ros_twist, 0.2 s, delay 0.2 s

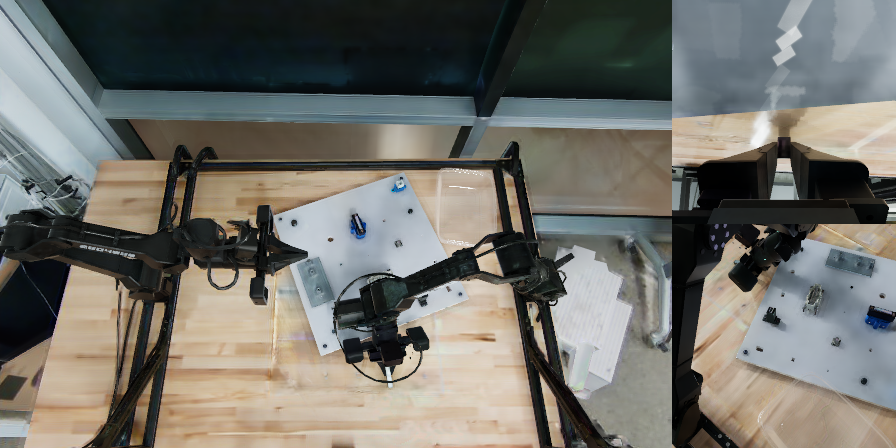R 361 188 22, -11 67 -73, -98 -17 -1, 10. Camera 474 298 1065, 1 -42 -91, -100 0 0

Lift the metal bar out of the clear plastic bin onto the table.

twist: {linear: {x: 0.005, y: -0.001, z: 0.007}, angular: {x: 0.04, y: -0.01, z: -0.01}}
gripper: {position: 0.006}
